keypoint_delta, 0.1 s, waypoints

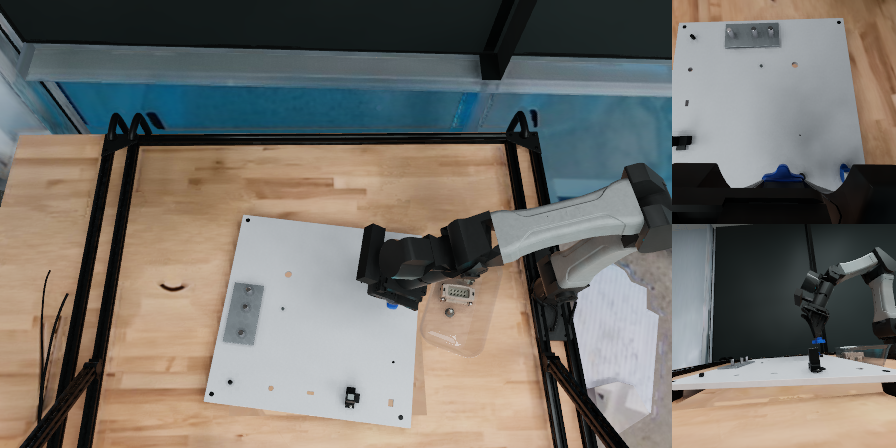R 123 938 287, -50 86 9, 17 0 99, 44. Camera 1056, 1 91 41, 100 -2 0

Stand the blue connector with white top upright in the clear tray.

R538492485502500514500500494
